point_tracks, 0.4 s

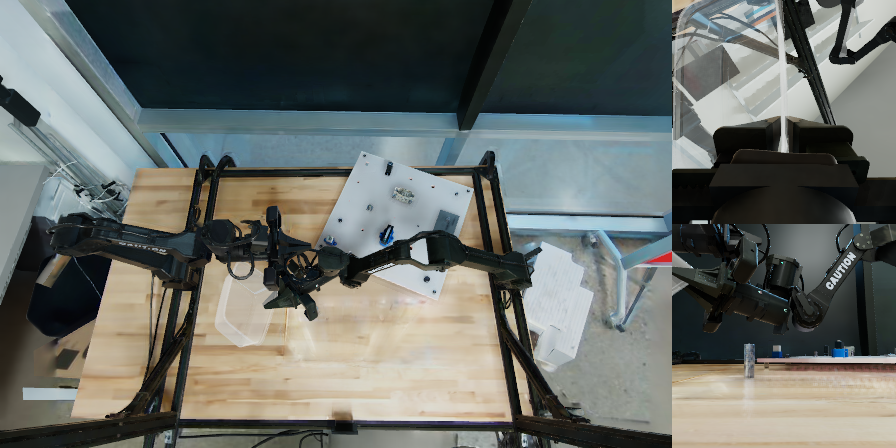R -166 197 893, -82 43 -37, 56 47 -69, 4. Camera 1046, -2 -41 -91
0: (309.6, 280.7, 0.938)
1: (265.9, 301.7, 0.901)
2: (270.1, 307.7, 0.885)

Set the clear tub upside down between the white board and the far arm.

0: (305.7, 277.9, 0.944)
1: (263.8, 301.9, 0.906)
2: (267.7, 307.0, 0.894)
